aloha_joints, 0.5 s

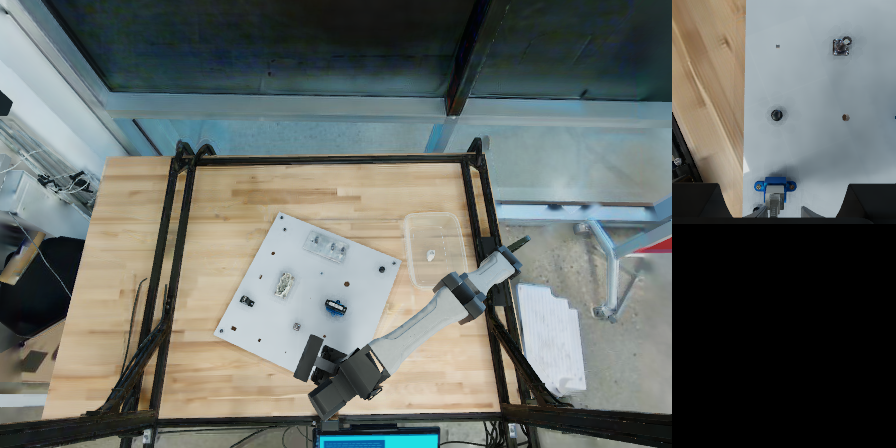R joints 35 145 141 -77 18 56, 421 271 75, 31 -16 -94, -39 -92 3, 29. Camera 450 305 1063, -1 -39 -92, -100 1 1
[0.606, 2.527, 2.465, -1.342, 0.310, 0.971, 0.39]

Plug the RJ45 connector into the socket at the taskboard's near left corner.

[0.632, 2.514, 2.555, -1.397, 0.366, 0.999, 0.64]
